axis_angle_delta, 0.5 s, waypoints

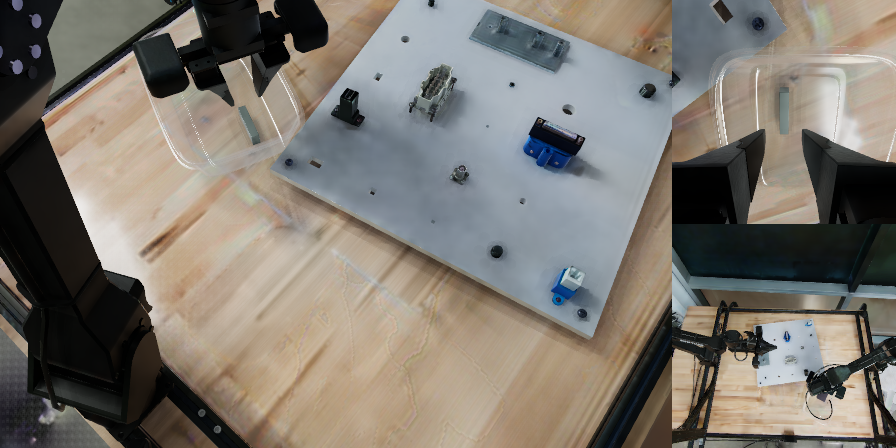R 296 136 81, 0 1 -100, -90 43 0, 28. Camera 53 -202 551, 35 29 -89, 65 -76 1

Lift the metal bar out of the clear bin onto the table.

position: 0.2 0.6 -6.4; rotation: 0.19 0.97 0.18 0.5; gripper: 2.9
